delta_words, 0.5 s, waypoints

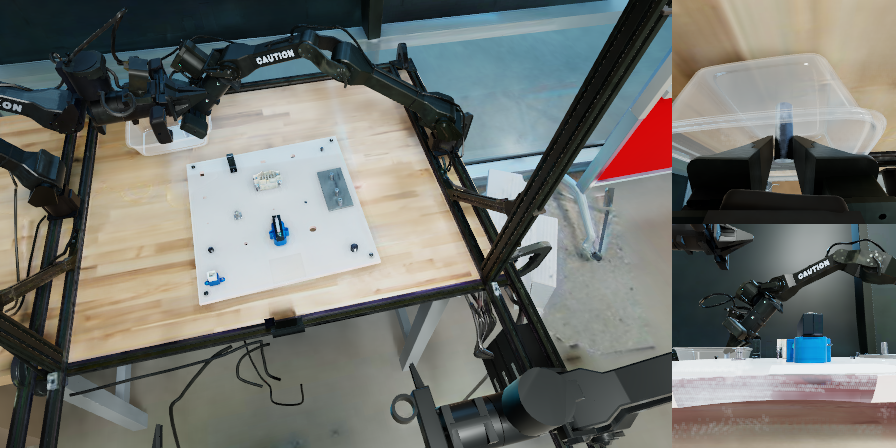R -393 786 848, -67 74 -6, 8 -1 -100, 15. Camera 838, 0 83 56, 100 0 0

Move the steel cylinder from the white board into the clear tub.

R left 1 down 8 away 1 tipaway 0 close 15
